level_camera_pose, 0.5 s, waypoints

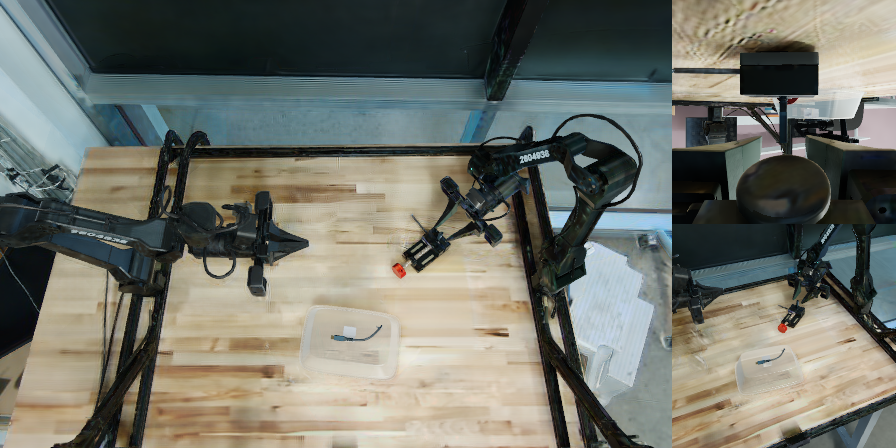R 233 955 429, -79 31 -53, 55 0 -83, 37. Camera 1030, -1 90 43, 100 2 0
R558739357421531447555500417037

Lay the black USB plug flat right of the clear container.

R558744357421532448555501417000
